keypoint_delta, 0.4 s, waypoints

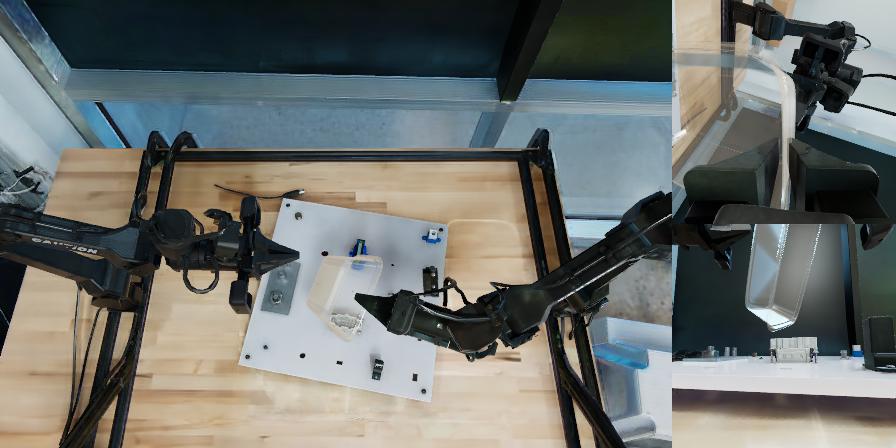R 31 749 229, -92 11 38, -21 -95 -22, 5. Camera 1020, -1 90 43, 100 1 0

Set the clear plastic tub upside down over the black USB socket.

R485533484501477510508485518
